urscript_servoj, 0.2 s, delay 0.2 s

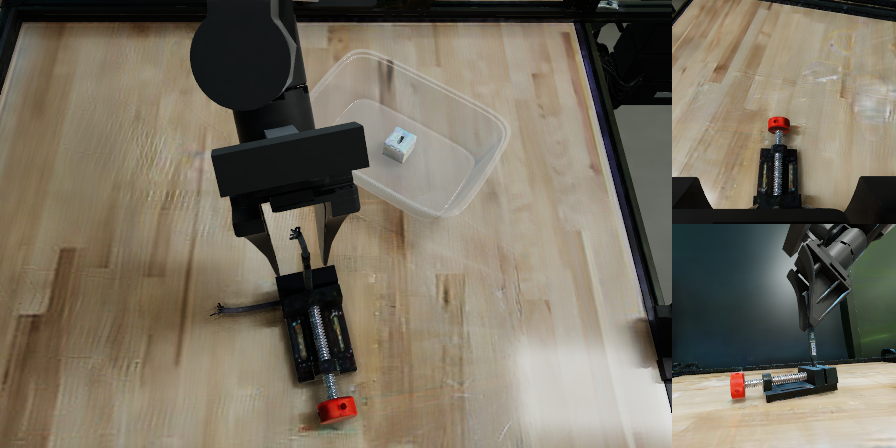R joints -1 94 60 -11 -11 -11, 417 14 108, 71 17 -69, 24 -97 1, 38. Camera 628 43 584, -45 0 -89, 0 100 0
servoj([-0.0227, 1.6355, 1.0485, -0.1901, -0.1857, -0.1875])
rq_move(124)

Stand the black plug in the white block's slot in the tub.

servoj([-0.0180, 1.6586, 1.0331, -0.1795, -0.1894, -0.1913])
